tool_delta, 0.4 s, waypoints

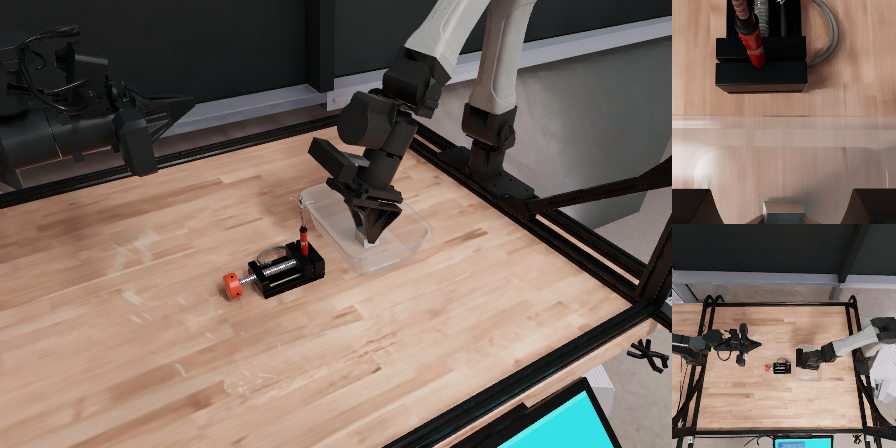R 60 521 694, -38 90 -20, -48 0 88, 27. Camera 541, 1 59 81, 100 -1 0

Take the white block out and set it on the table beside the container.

R523496443500499500473
